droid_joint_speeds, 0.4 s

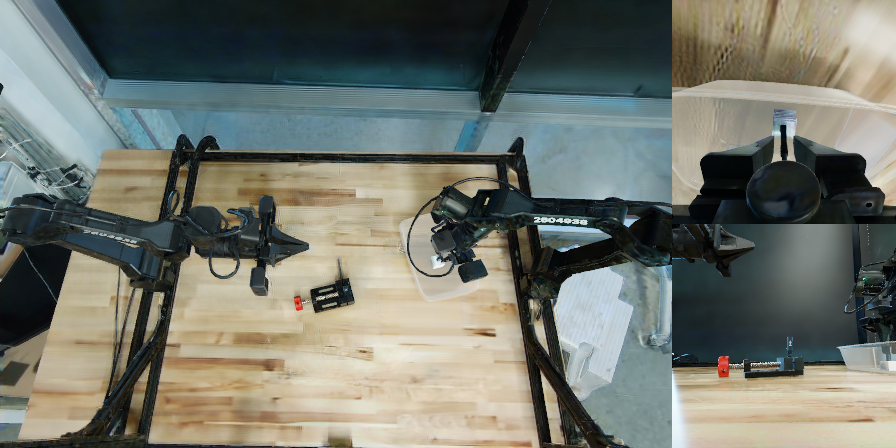R joints -25 73 36 -40 -12 -44, 220 -65 52, 29 10 -95, -34 94 0, 20. Camera 463 302 1029, 2 -41 -91, -100 -3 -1

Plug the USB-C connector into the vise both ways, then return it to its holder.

[0.00, 0.00, 0.00, 0.00, 0.00, 0.00, 0.85]
